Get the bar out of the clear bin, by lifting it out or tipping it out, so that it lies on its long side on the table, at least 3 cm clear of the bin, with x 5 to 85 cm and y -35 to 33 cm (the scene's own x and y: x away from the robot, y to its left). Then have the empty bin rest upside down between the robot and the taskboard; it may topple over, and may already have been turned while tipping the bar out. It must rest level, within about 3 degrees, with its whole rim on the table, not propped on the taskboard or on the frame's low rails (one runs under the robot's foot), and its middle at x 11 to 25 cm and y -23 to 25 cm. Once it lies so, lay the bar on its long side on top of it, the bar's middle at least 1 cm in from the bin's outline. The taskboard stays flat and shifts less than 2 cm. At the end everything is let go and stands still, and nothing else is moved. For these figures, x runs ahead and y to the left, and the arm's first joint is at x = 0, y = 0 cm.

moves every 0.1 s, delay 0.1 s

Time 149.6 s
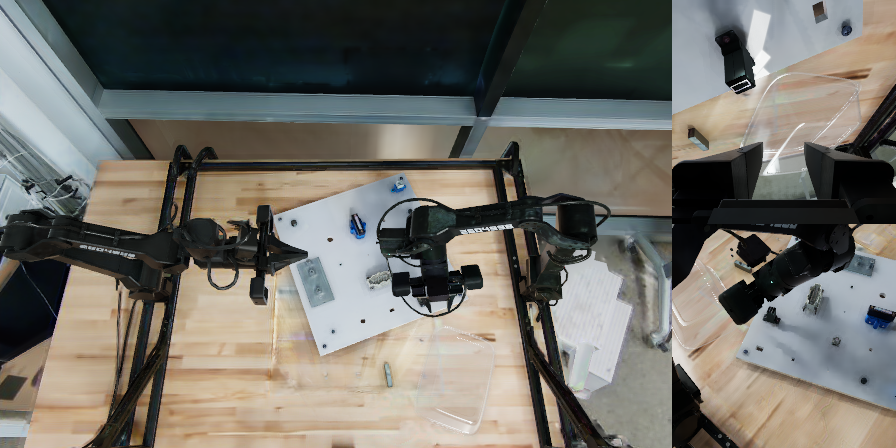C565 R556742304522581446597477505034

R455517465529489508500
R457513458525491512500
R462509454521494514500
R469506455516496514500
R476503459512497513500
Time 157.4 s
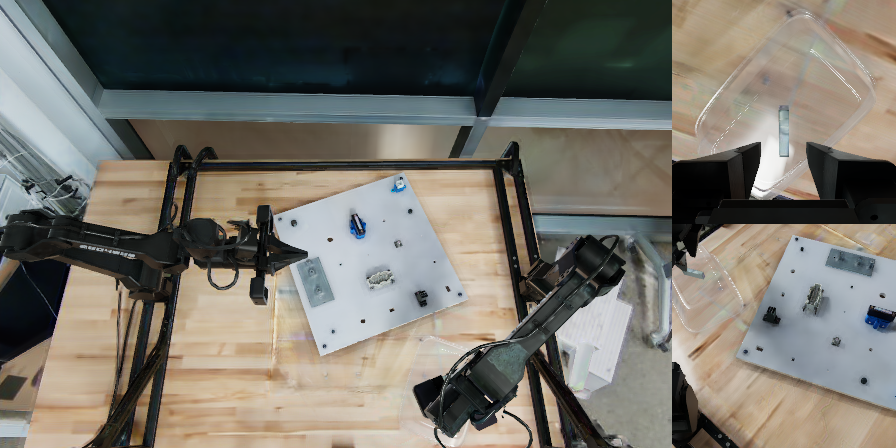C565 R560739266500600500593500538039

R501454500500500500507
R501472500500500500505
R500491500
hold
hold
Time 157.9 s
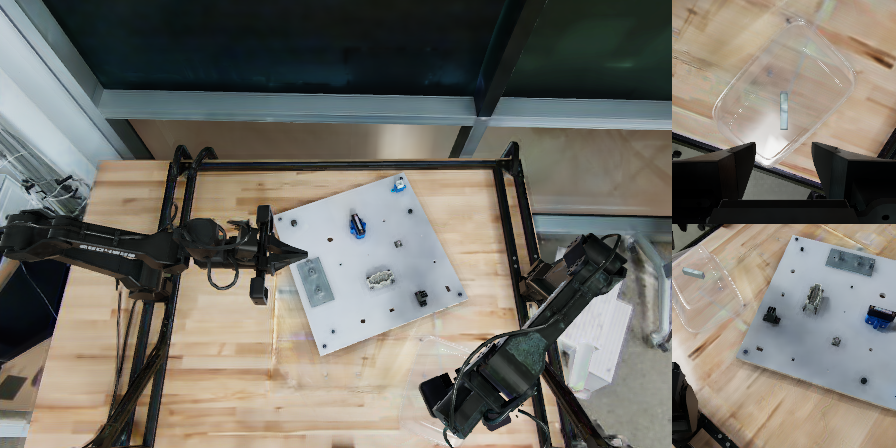C565 R560725266500600500593500538047

hold
hold
hold
hold
hold
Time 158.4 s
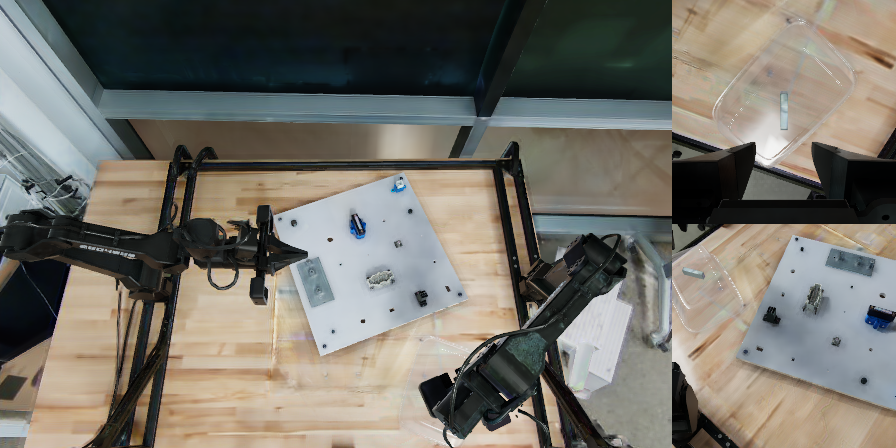C565 R560725266500600500593500538047

hold
hold
hold
hold
hold
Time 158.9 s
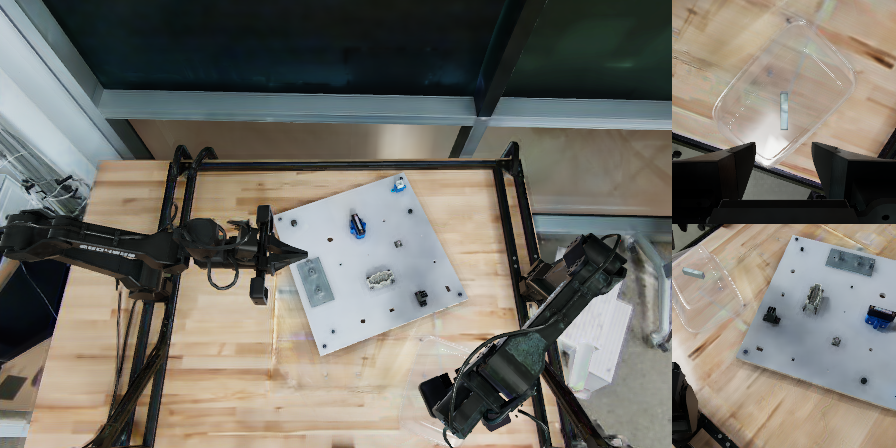C565 R560725266500600500593500538047

hold
hold
hold
hold
hold
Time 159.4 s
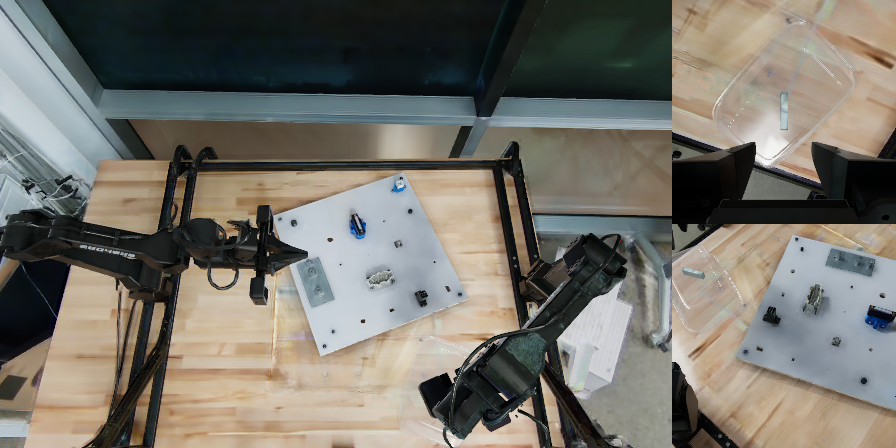C565 R560725266500600500593500538047

done
